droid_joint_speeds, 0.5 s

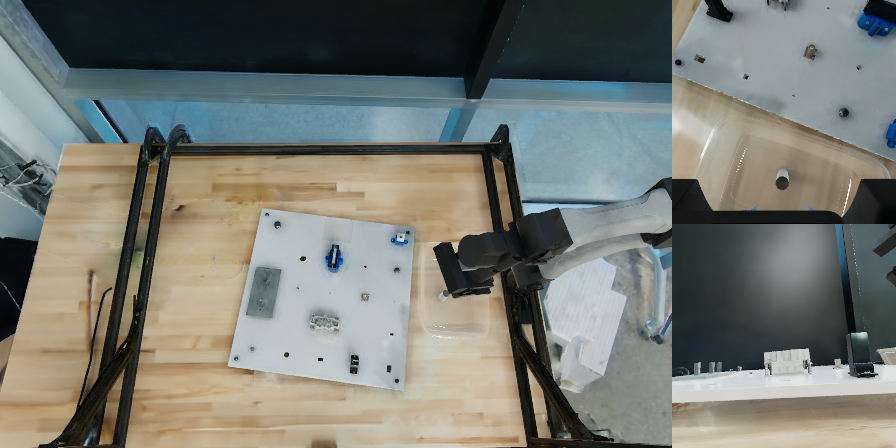R joints 10 50 43 -55 -2 -3, 173 35 116, 47 12 -88, 24 -97 0, 40. Camera 454 310 1070, -2 -40 -92, -100 0 2

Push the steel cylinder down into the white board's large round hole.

[-0.01, 0.01, 0.00, 0.00, -0.01, -0.02, 0.46]
